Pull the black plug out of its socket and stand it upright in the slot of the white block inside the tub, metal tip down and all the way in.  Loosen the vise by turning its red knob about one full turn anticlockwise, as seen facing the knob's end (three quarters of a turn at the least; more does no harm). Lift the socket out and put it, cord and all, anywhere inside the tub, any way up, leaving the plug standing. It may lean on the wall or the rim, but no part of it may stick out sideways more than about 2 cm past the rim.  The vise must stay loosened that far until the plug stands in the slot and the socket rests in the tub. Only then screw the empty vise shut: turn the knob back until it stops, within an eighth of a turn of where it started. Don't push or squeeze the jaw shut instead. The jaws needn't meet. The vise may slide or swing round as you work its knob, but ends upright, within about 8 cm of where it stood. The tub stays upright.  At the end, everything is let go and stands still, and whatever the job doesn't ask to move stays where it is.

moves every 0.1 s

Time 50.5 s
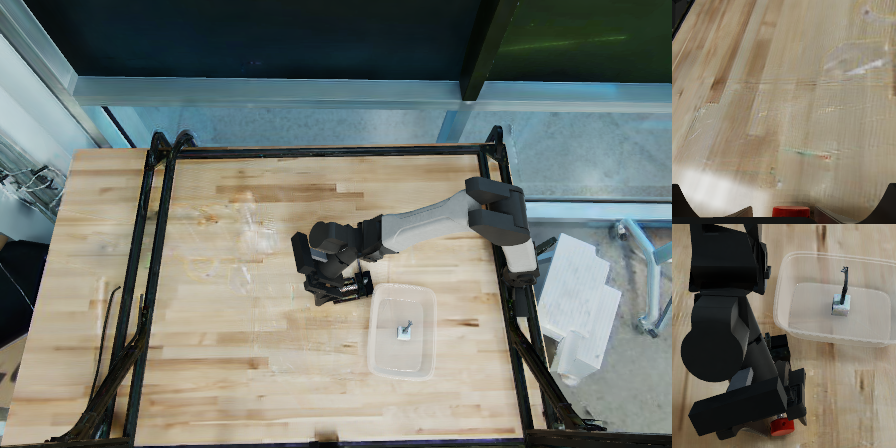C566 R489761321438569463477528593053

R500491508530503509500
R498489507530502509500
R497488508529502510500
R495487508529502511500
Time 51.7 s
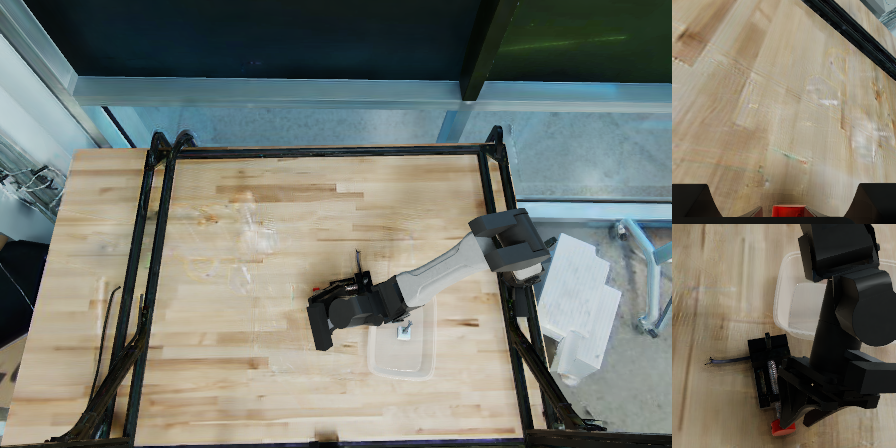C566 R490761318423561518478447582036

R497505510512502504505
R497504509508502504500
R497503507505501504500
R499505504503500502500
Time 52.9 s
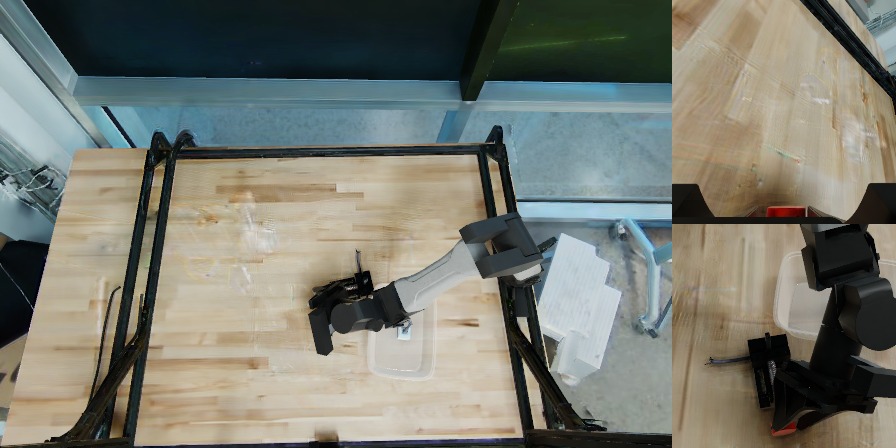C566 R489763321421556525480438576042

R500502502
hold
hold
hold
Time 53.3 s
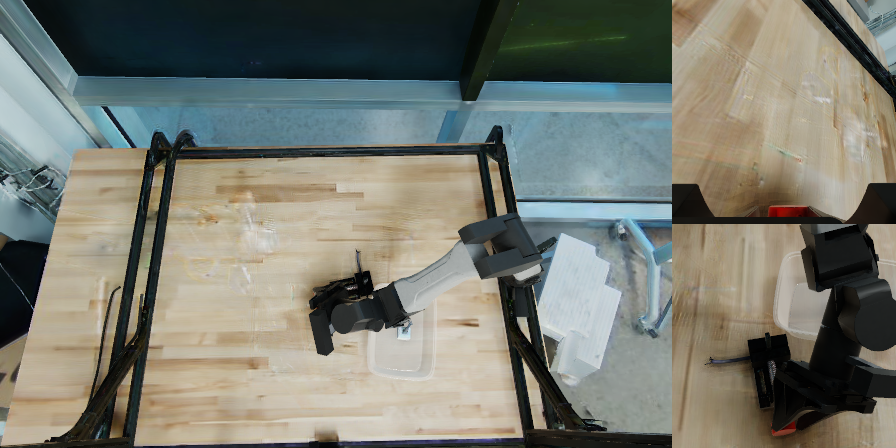C566 R489764321421556525480438576042

hold
hold
R500500500500501500476
R500500500500501500476
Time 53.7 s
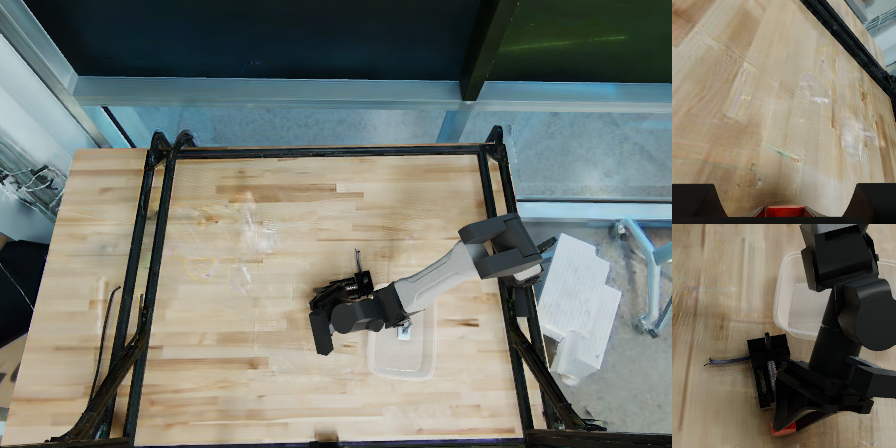C566 R489764321421555526481437575032

R500501499500500499486
R500500500500500499487
R500500500500500500487
R500500500500500500487
R500500499498500499490
R500500499
R501500497493499498490
R501500496489498497490
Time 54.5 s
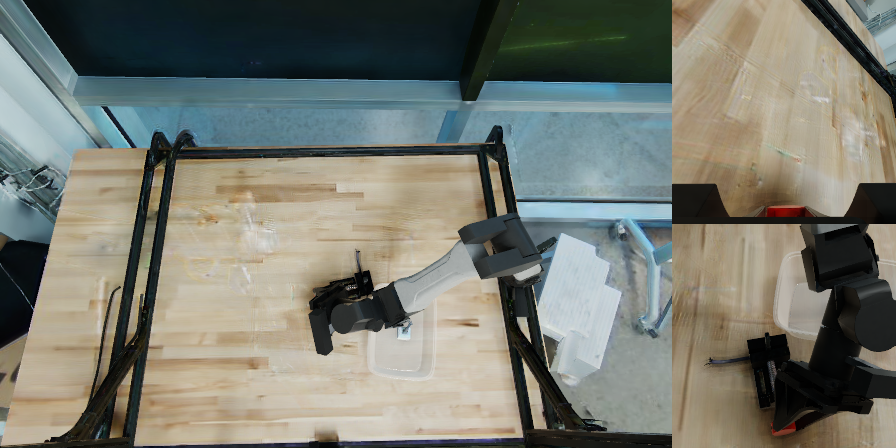C566 R489764321421556526481438576031

R501500495482498495490
R502499495477497493490
R503499495472497492490
R504498494470496492490
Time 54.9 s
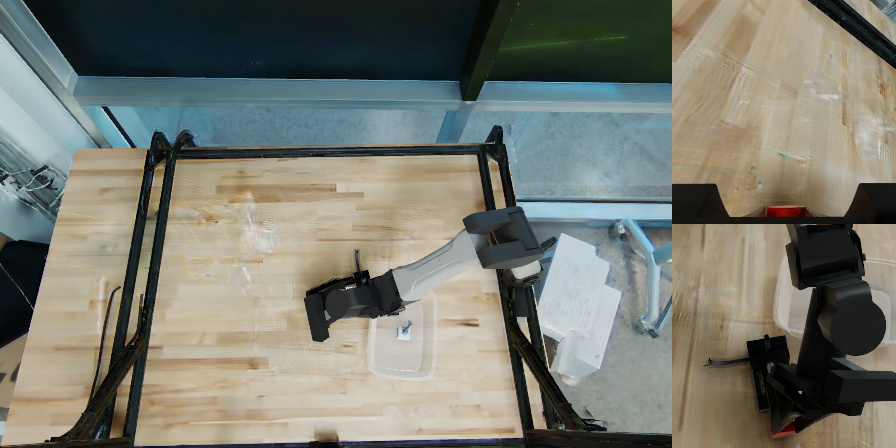C566 R488764321424563514478454586031

R505499493470496491490
R505500492470496491490
R506500492470496490490
R507500492469496490490
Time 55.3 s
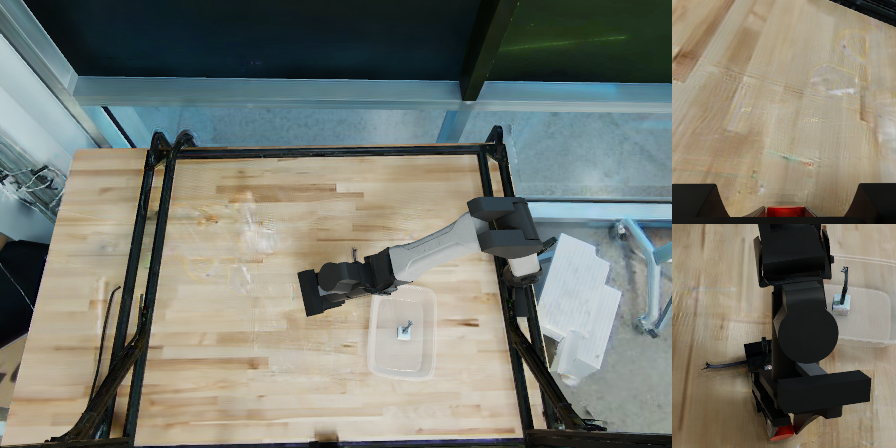C566 R487763322428569498476477594031

R508499492469497490490
R508500492470497491490
R507500492470497491490
R505499491470497491490
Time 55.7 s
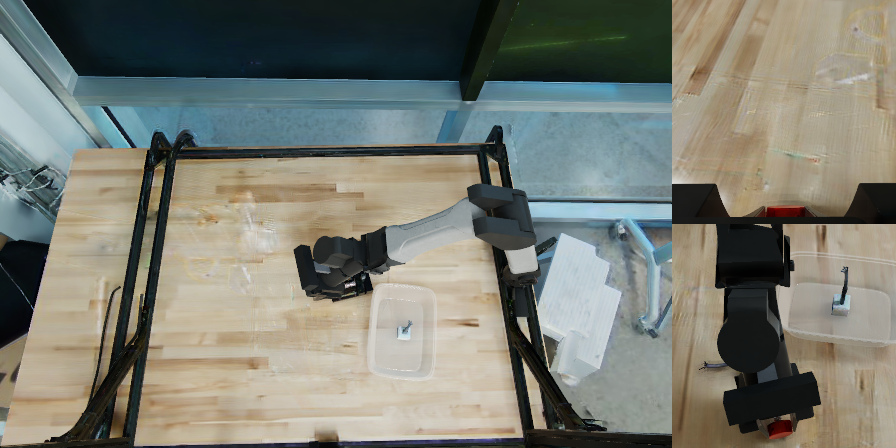C566 R488763322434571476475510596031

R504499491470497491490
R504498492470496492490
R504498492470496492490
R503497492470496493490
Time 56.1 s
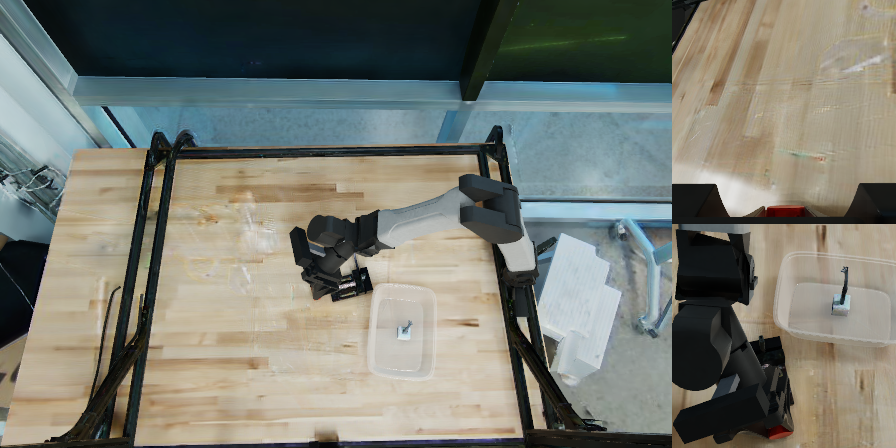C566 R488763323439566456477538590031

R503497493470497493490
R503497493471497493490
R502497494471497493490
R502496494471497494490
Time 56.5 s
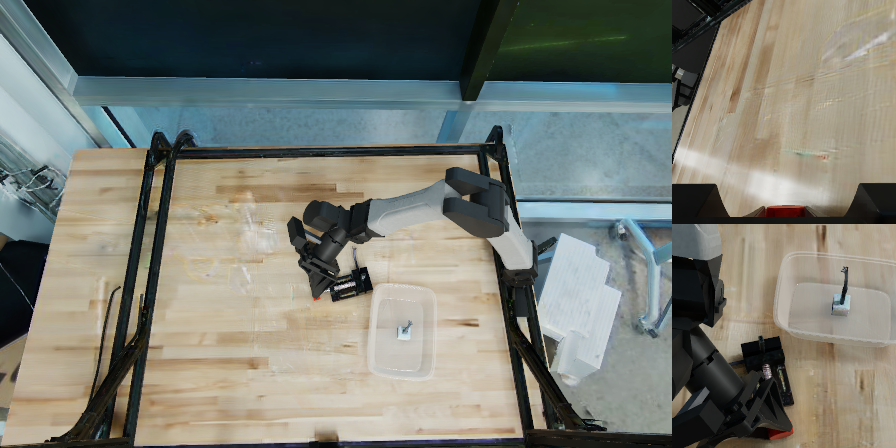C566 R488763323444556439481563575031

R502496495471497494490
R501496495472497495490
R501497496475497495490
R501498497478498496490
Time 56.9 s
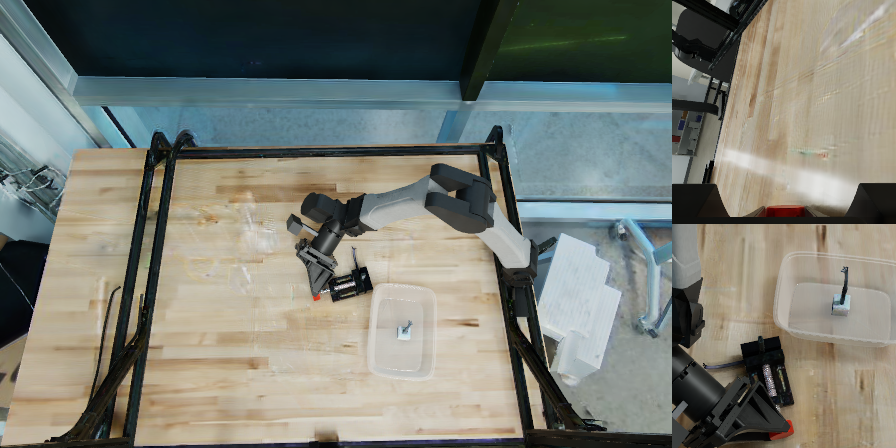C566 R488763323448542426486581556031

R501499497486498498514
R501499498492498499511
R502499499499498501511
R501502502505498501500
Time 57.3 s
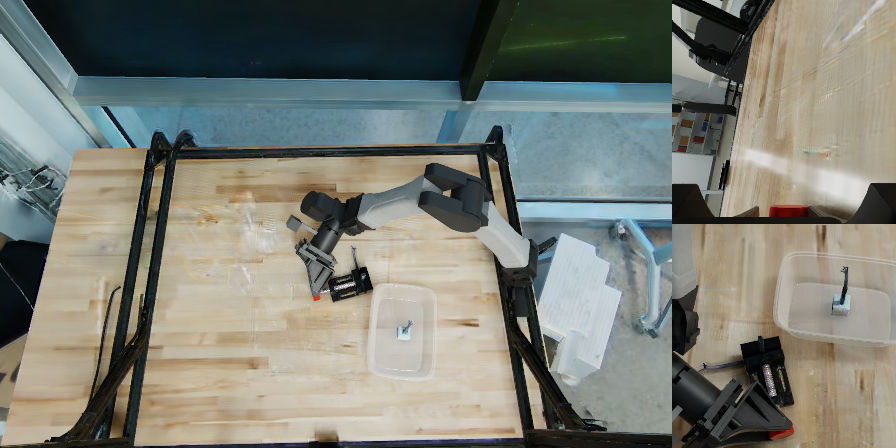C566 R488762323449537422486586549042

R501500502511497503505
R500499504517497504505
R499497506524498506508
R498496508529499508506
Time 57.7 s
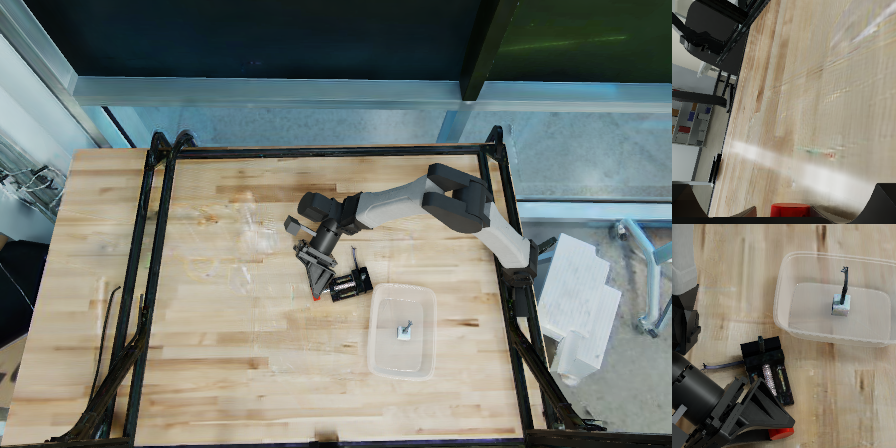C566 R488762322451543424482580557048

R497494510532500510507
R495493513533502512500
R495492512532502512500
R497490509532502512500
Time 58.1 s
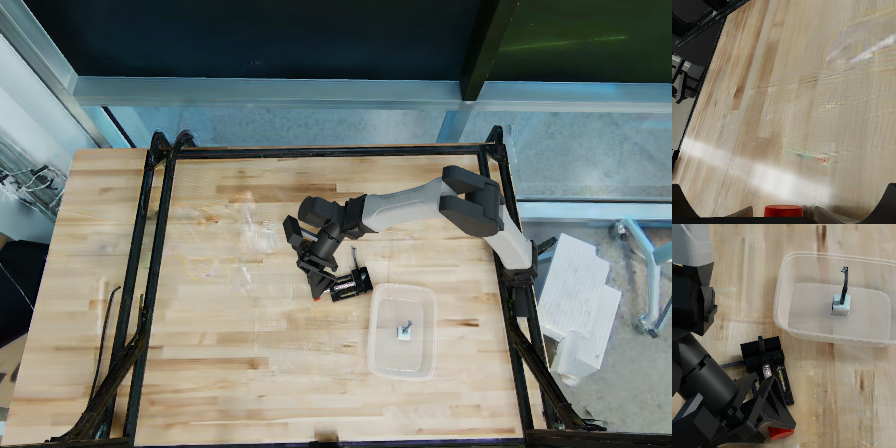C566 R487762324446559440476558578053

R499490504531501512500
R499490503530501512500
R498489504530501512500
R495488506530501513500
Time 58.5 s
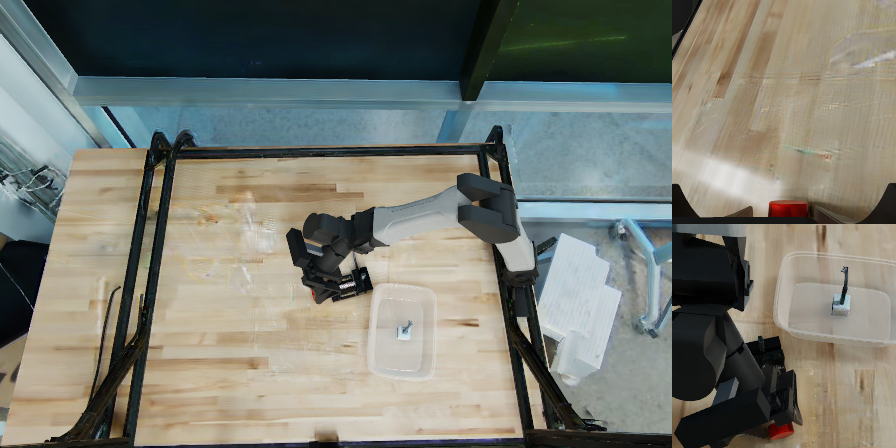C566 R489763322443570457472533590053

R494486507530501514500
R494484506530501515500
R493483506530501515500
R493481506530501516500
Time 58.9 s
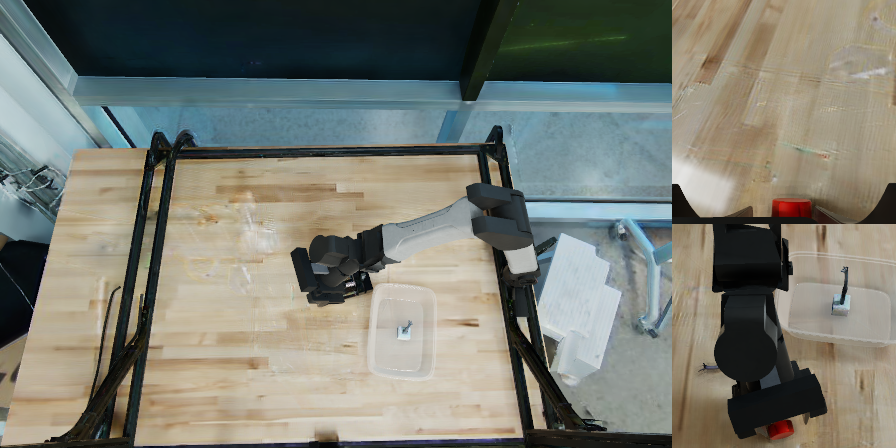C566 R490763321438574476469505595053

R492481506530501516500
R492481506529501516500
R492482506529502515500
R492482506528501516500
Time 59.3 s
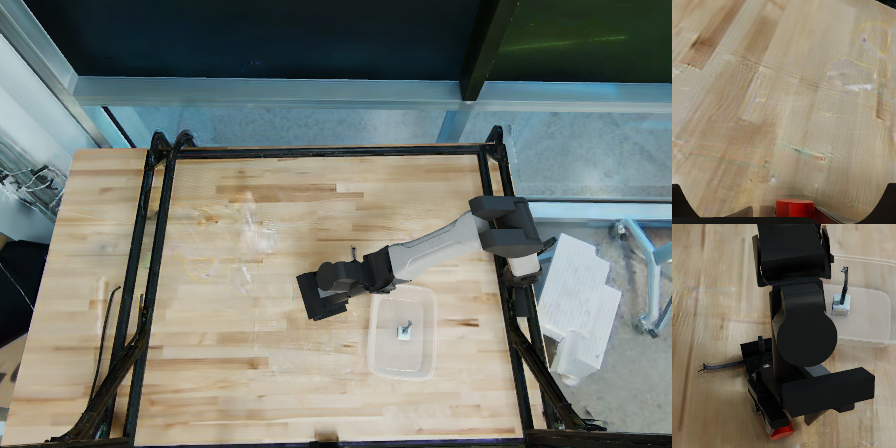C566 R490764320432573495468476592053

R492482506528501516500
R492483505528501516500
R492486505525501515488
R493491506523501513488
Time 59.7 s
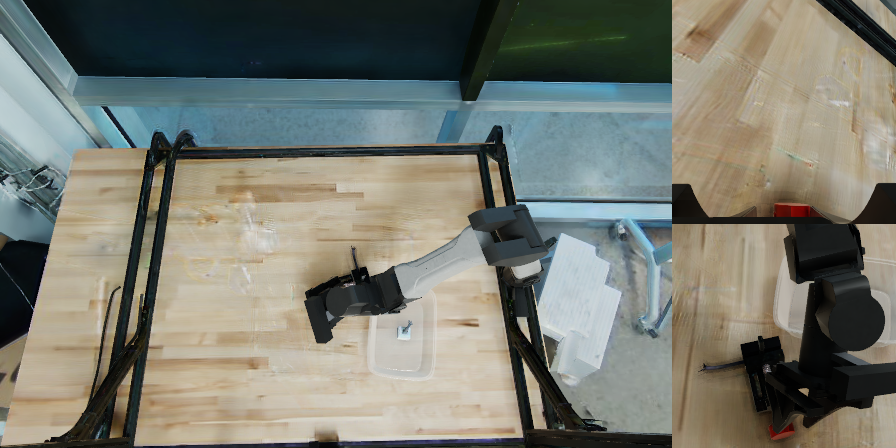C566 R489762320423563512472450582041

R495495508516501509495
R498502507512501506506
R499503506509500504500
R498501504506500504500
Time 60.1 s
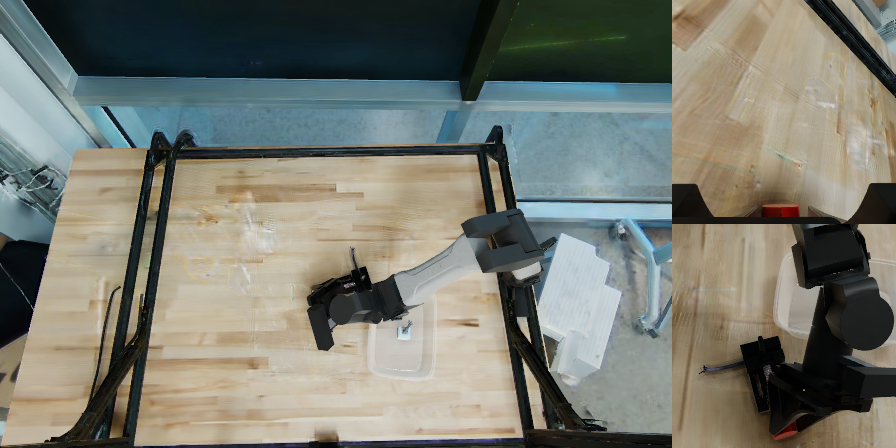C566 R488763322421558519475440576043

R499501502504499503500
R499501501502499503500
hold
R500501501
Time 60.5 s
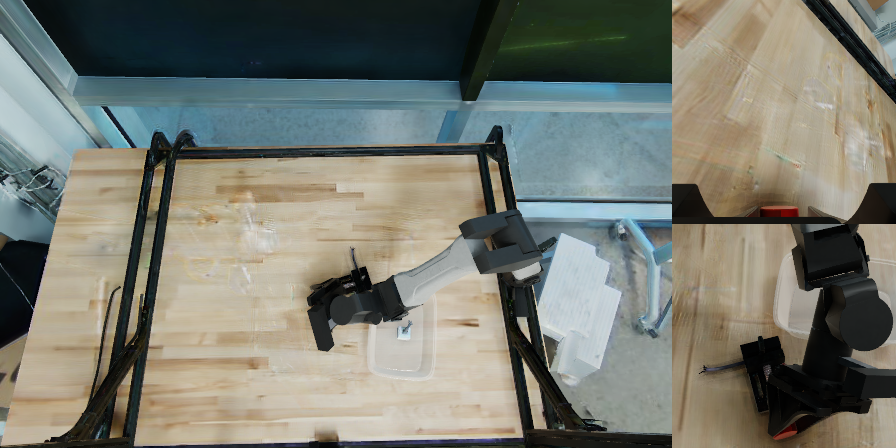C566 R488764322420557520475439575043

hold
hold
hold
hold
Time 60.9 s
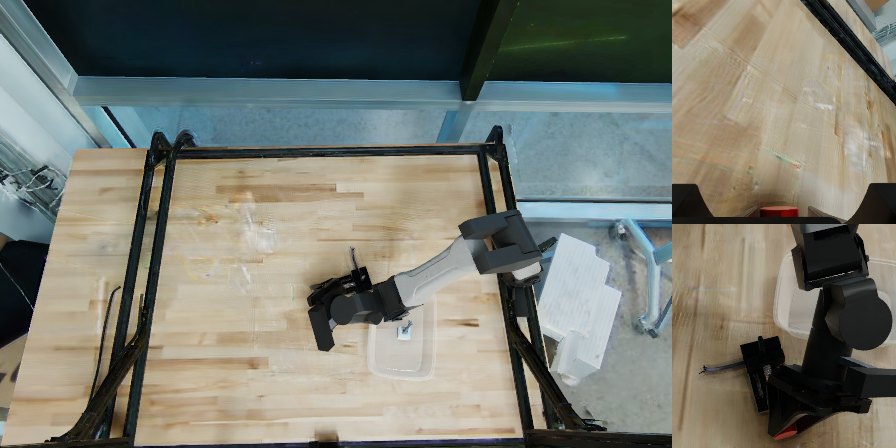C566 R488764322420556520475438575043

hold
hold
hold
hold
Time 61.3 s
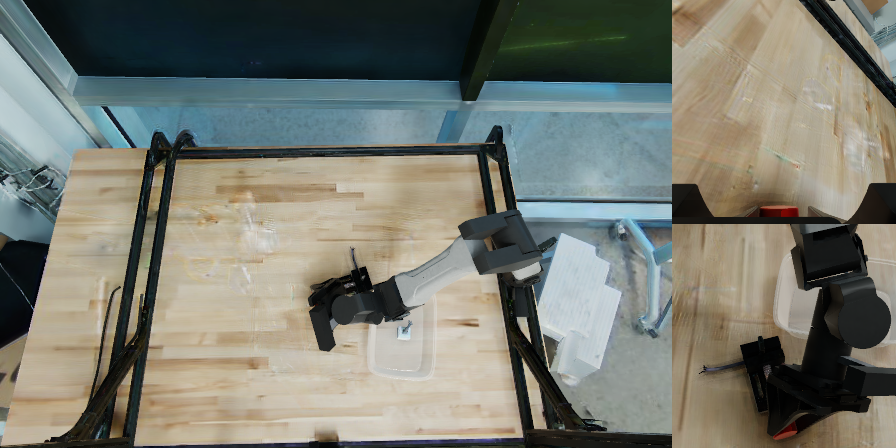C566 R488764322419555520476438574043

hold
hold
hold
R501501500500500499475
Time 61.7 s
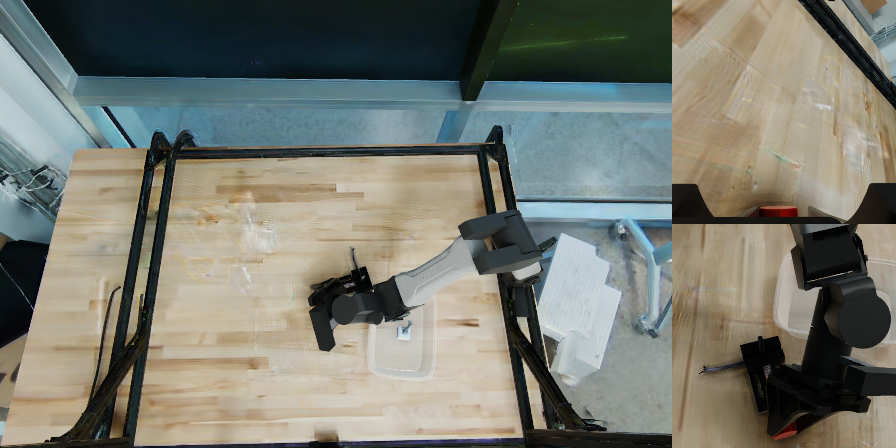C566 R488764322419555520476438574037

R501501500500500499475
R500500499500500499486
R500499499500500500487
R500500499500500500487
R500499500500500500487
R500500499499500499490
R500500498498500499490
R501500496494499497490
R502501495490498496490
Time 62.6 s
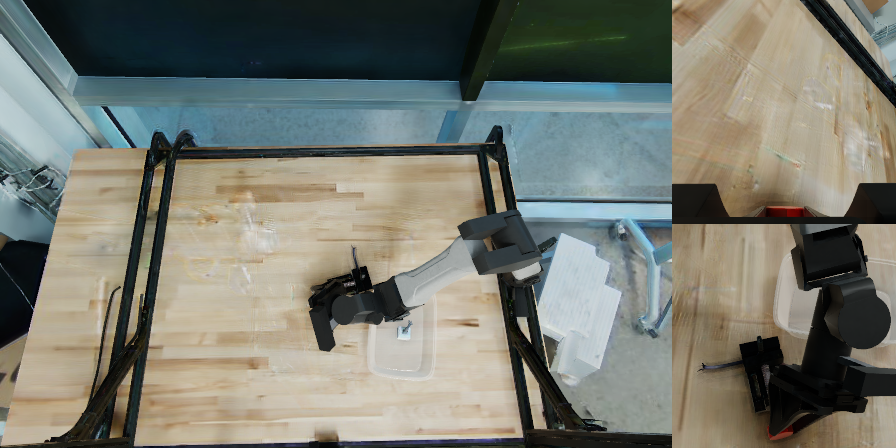C566 R488764322419556520475438574031

R502502493483498493490
R503502491476497491490
R504503490471497490490
R504503489468497489490
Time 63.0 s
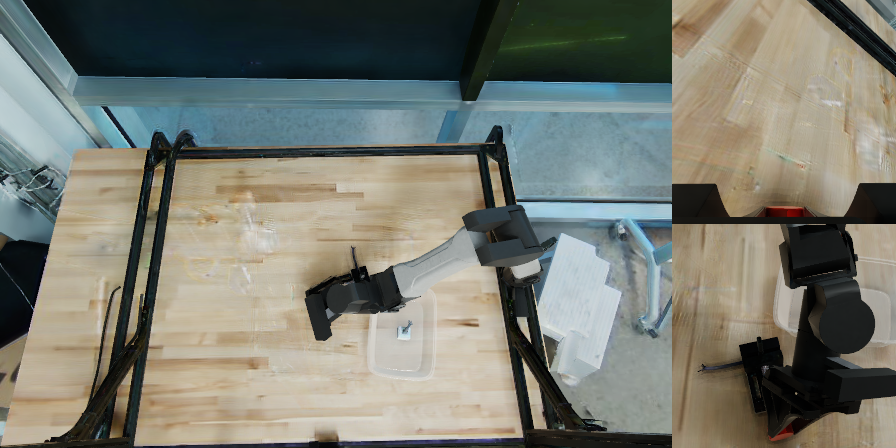C566 R487764322423562510473453584031

R505503489468498489490
R505503489467499488490
R507503489467499488490
R507503488467499488490
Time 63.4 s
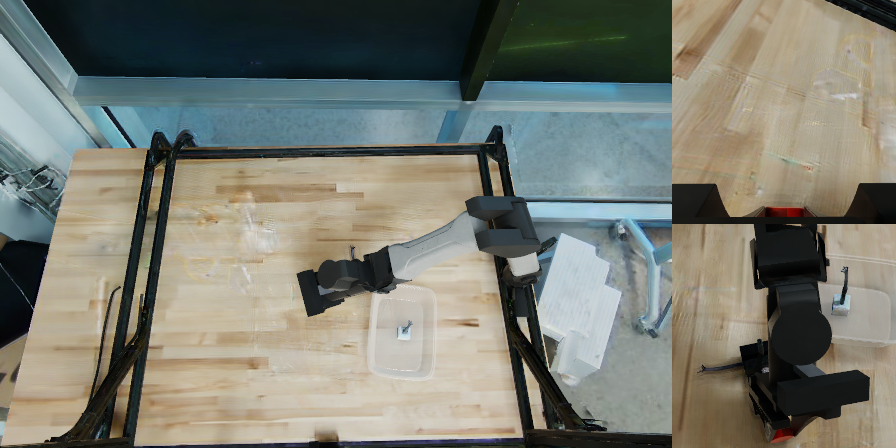C566 R487764322427568495472476593031

R507502488467499488490
R507502488467499488490
R506502488467499489490
R505501488467500489490
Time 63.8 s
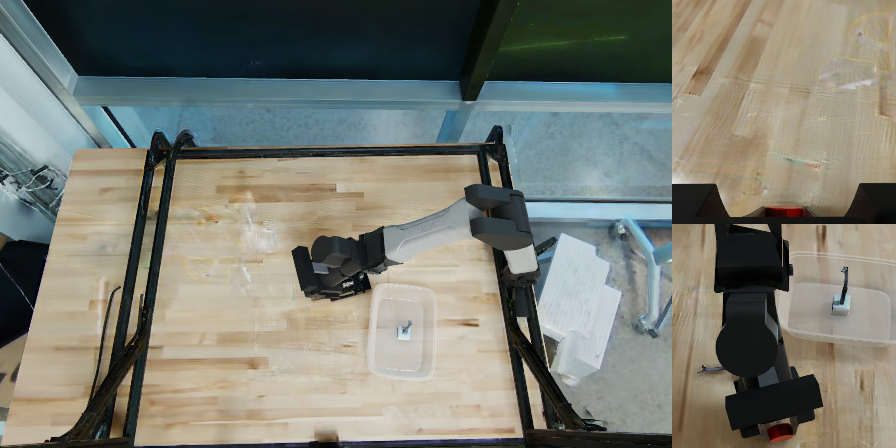C566 R487763322433570475472508596031

R505501488467500490490
R505501488467500490490
R504500488467500490490
R504499489466500490490
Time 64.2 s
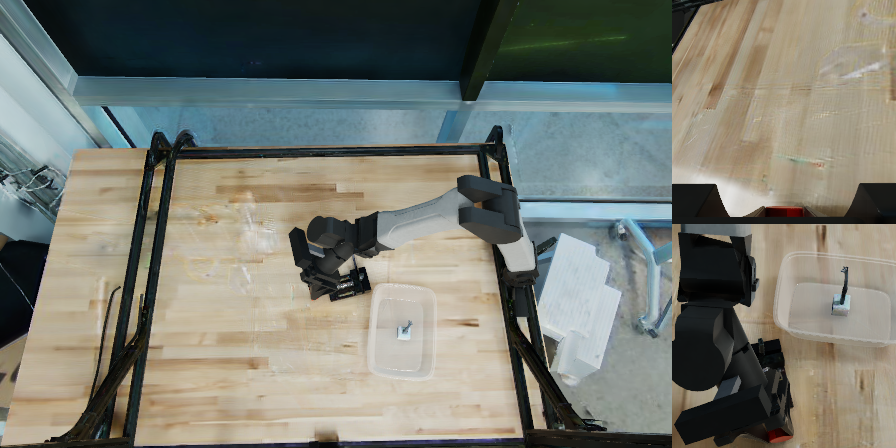C566 R487763323437566459476533591031

R504499489466500491490
R504499489467500491490
R504498489467500492490
R503498491467500491490
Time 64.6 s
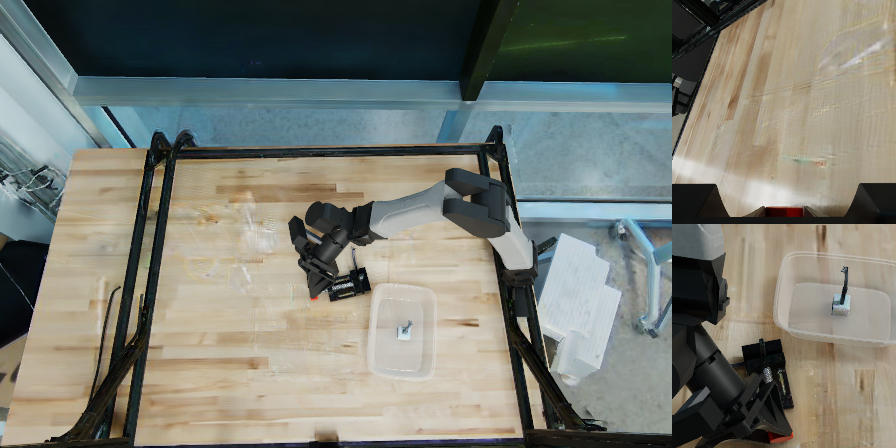C566 R486763323439554441481562576031

R503498492468500492490
R503498493469500492490
R504499493474500493490
R504500494478500493490
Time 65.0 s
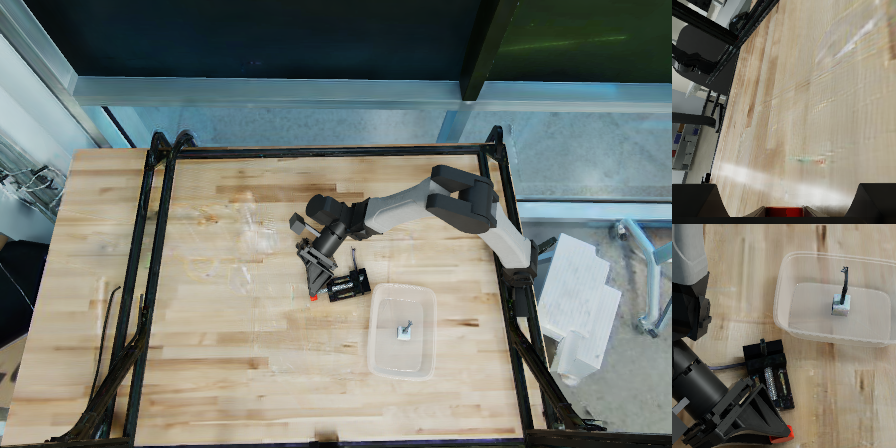C566 R486763323441541430487581558031

R504500495484499495490
R505501496489499496490
R505501497493499496490
R505501497495499497490
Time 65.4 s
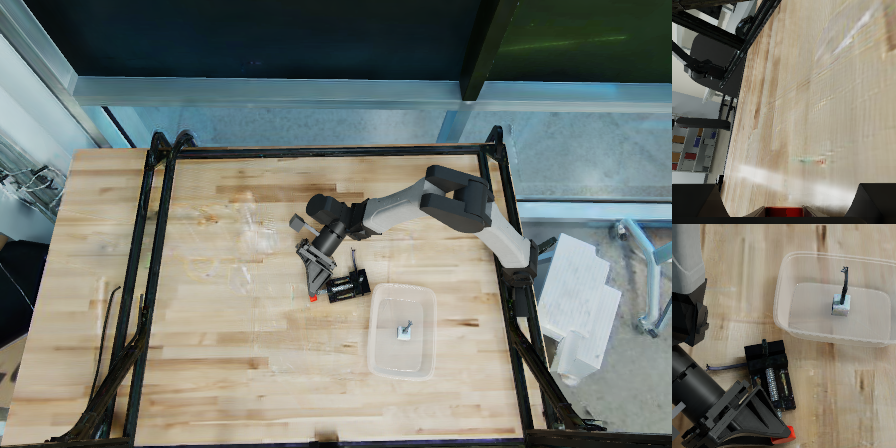C566 R486763322441536428489585552031

R505501497495499497490
R505501497495499497490
R505501497496499497490
R505501497497499498490
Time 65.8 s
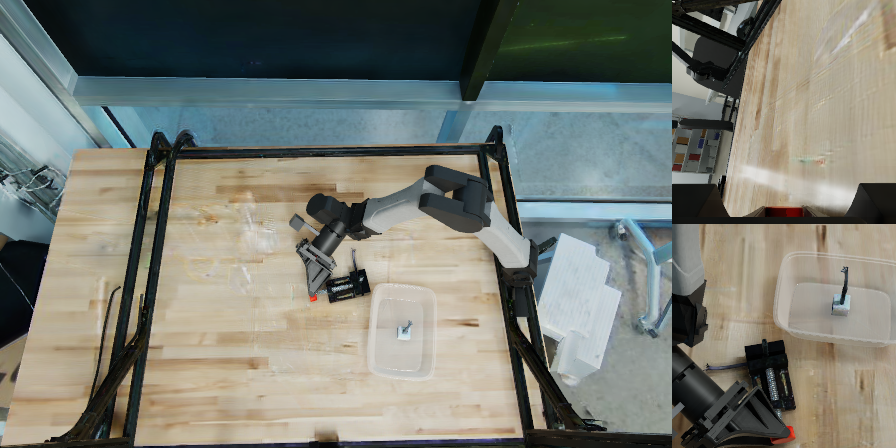C566 R486763323441535427489586550031

R505501497497499498490
R505502497498499498490
R504502497
R503501498
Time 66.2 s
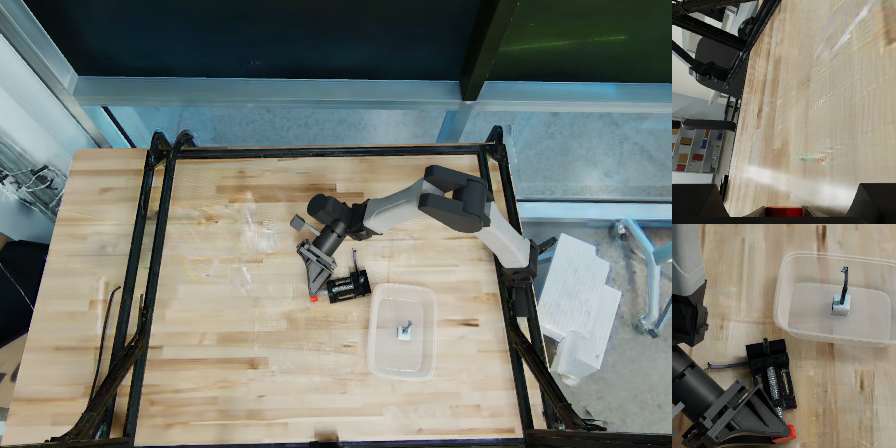C566 R486763322442534426490587549031

R503501498
R503502498
R502501498
R502502499
R502501499
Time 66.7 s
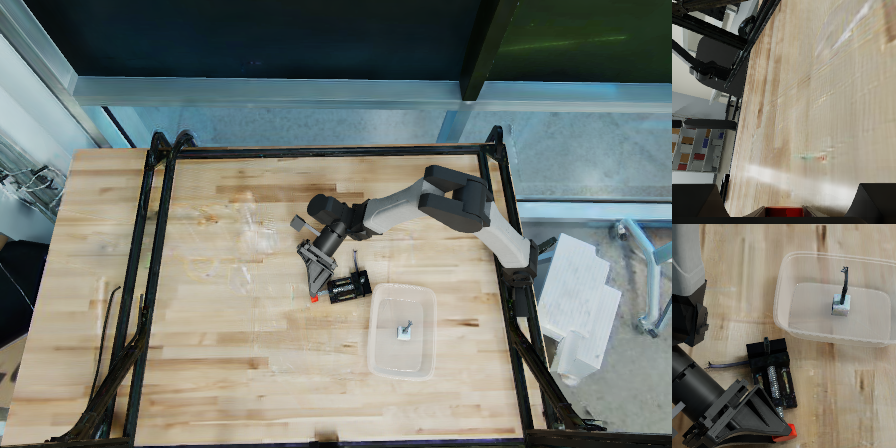C566 R487763322442534426490587548031

R502501499500500499514
R501501499500500499511
R501501500501499499510
R501505502504500499500
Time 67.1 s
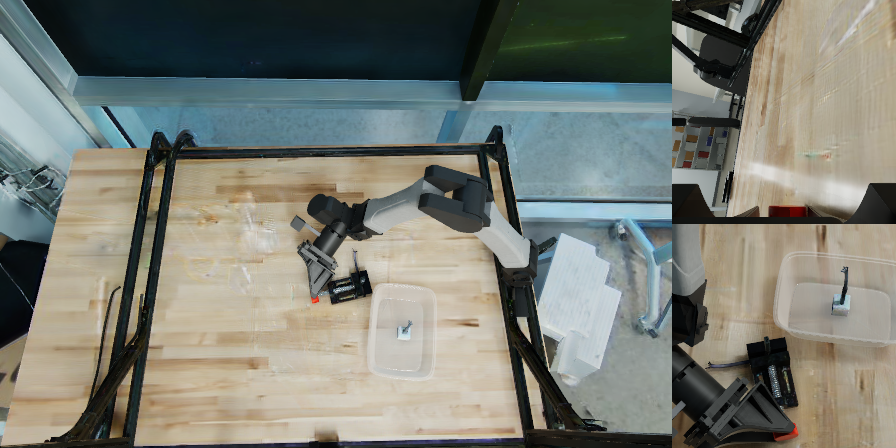C566 R487762322443533425490588547042

R501504504508499499500
R502503505511498500500
R501500509517497501506
R499496512523496503506
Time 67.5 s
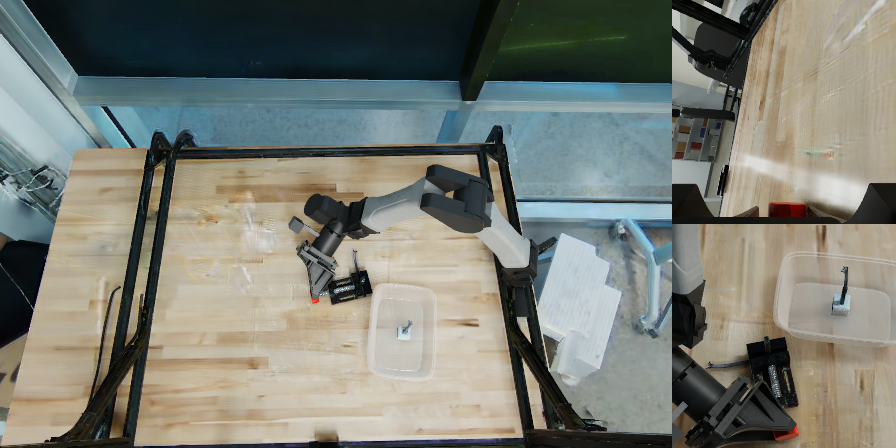C566 R488762321447538424487585551044

R499491516528498505505
R497487520532500508500
R502479522535503510500
R503471522536504513500
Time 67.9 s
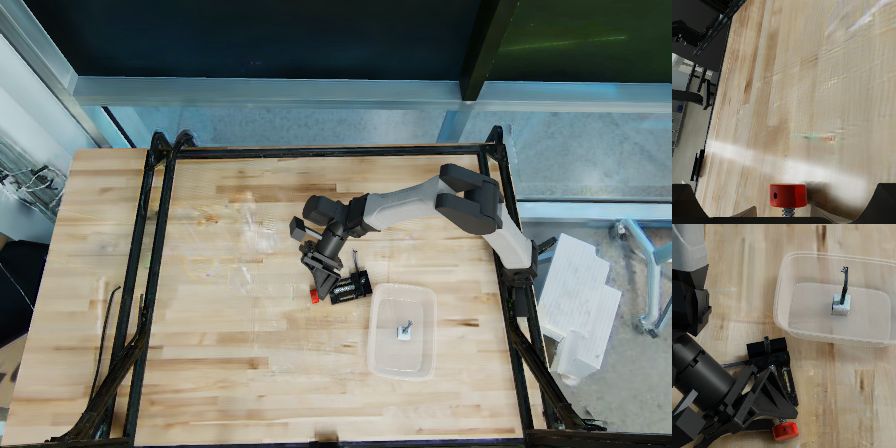C566 R493762322450554432486572568046

R508463521537504516500
R511460520537504517500
R513462521537505517500
R515465521536505516500
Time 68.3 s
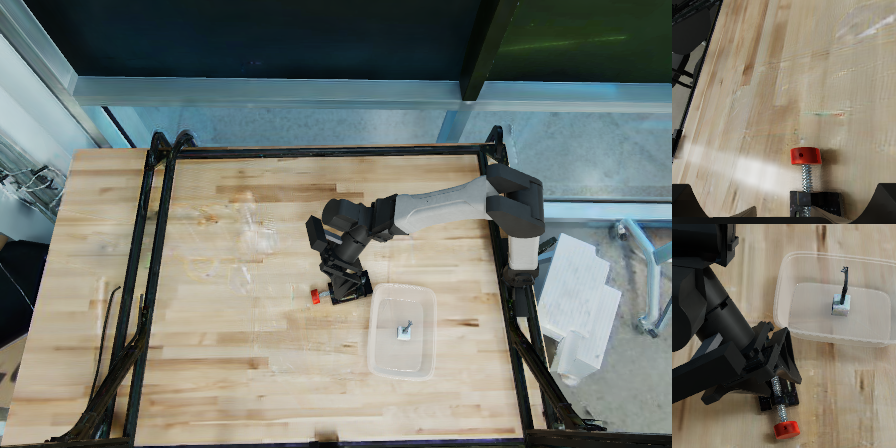C566 R501754322447566447481552583047

R514470523536504518500
R512473525535504519500
R511480526533503519493
R505484526529502519493
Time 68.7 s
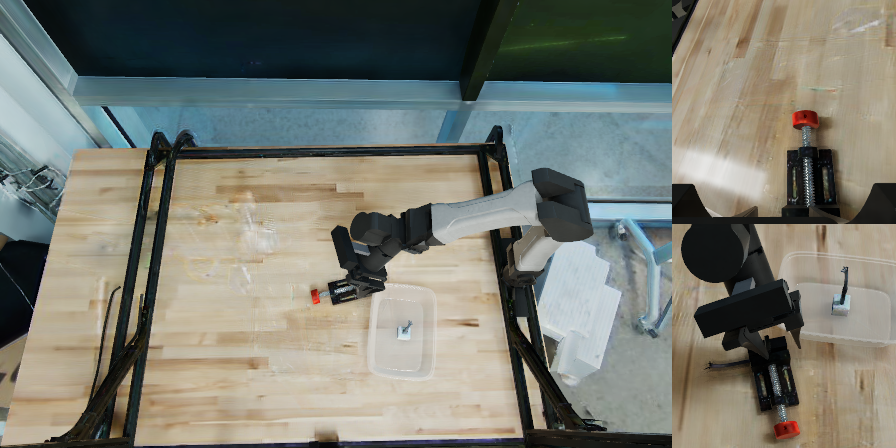C566 R514752323442575467476523594040

R495483524523502519500
R489485521517502517500
R483484518514502517495
R481482516511502517495
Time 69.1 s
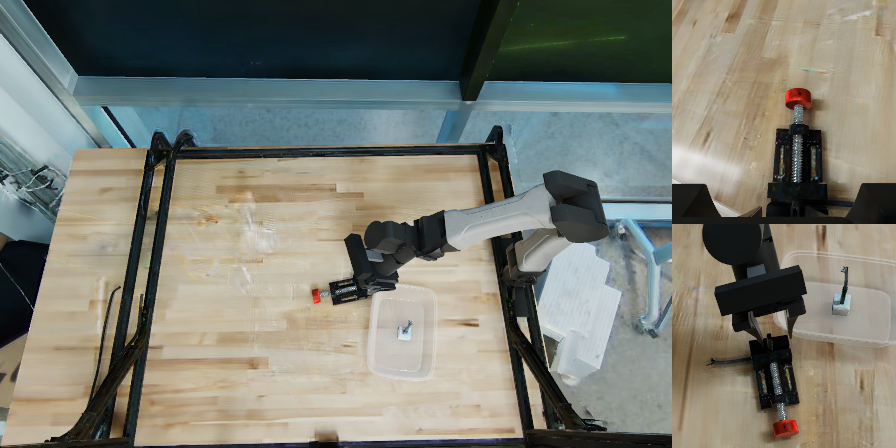C566 R519756325441577475473511596035

R481481514510502516500
R480479513508502515500
R480481511507502514500
R480483510506502514500
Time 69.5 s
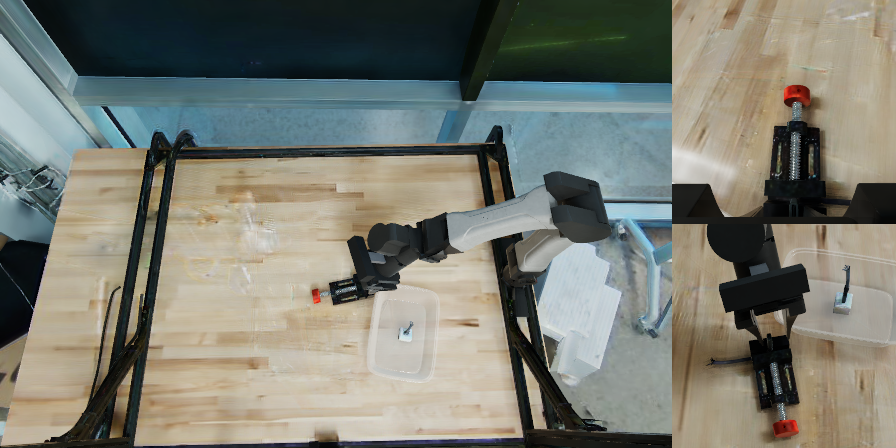C566 R520757326440576477473508596035

R481485510506502513500
R481484510506502512500
R481482510505502512500
R480481510505502512500
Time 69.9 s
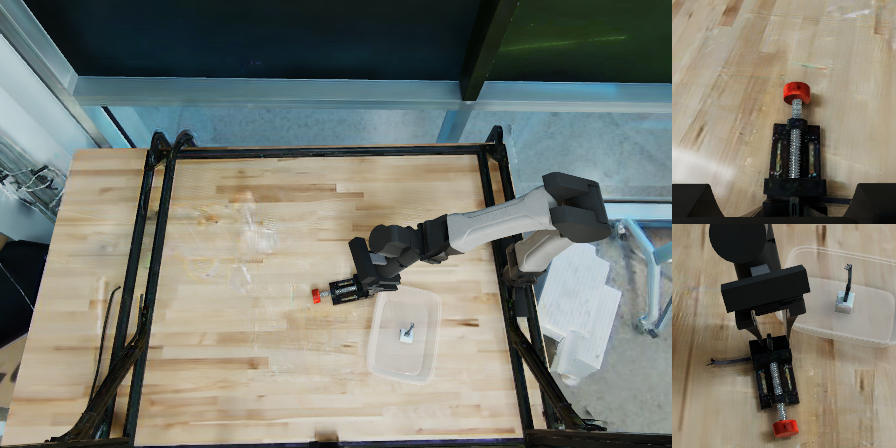C566 R520758326439576477473507596035

R480481510505502512500
R480481510505502512500
R480481510505502512500
R482482509505502511500
R484483507504502510500
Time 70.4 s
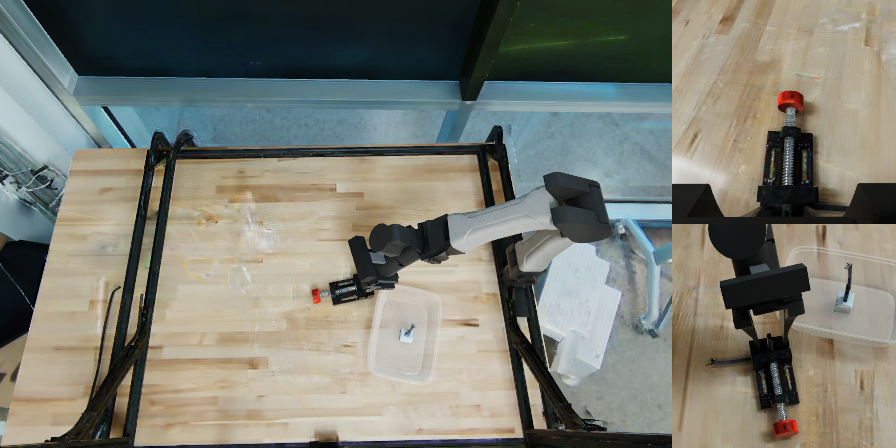C566 R518756327435574480473503596035

R488487505502501507500
R493492502501500504500
R497497501
hold
